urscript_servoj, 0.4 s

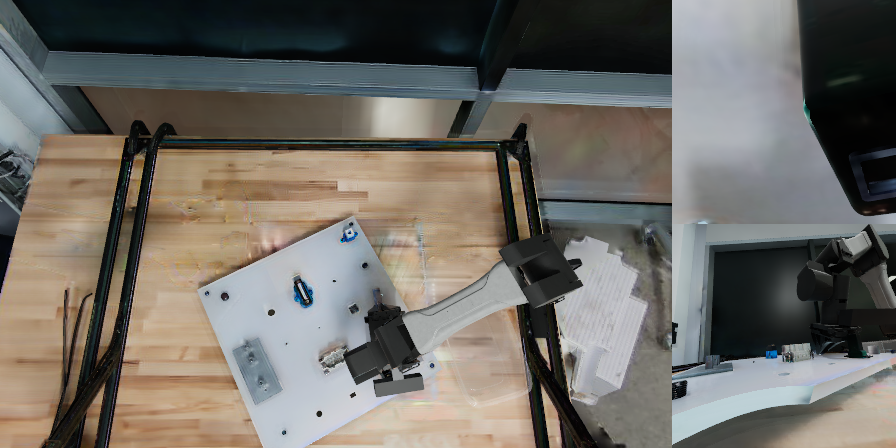R joints 24 115 79 -61 20 -74, 340 45 46, 4 -36 -93, 99 16 -2, 13. Camera 452 269 1052, -2 -38 -93, -100 0 2
servoj([0.4217, 2.0157, 1.3834, -1.0572, 0.3496, -1.2877])
rq_move(209)

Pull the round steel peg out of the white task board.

servoj([0.4261, 2.0002, 1.3695, -1.0423, 0.3335, -1.2876])
rq_move(112)
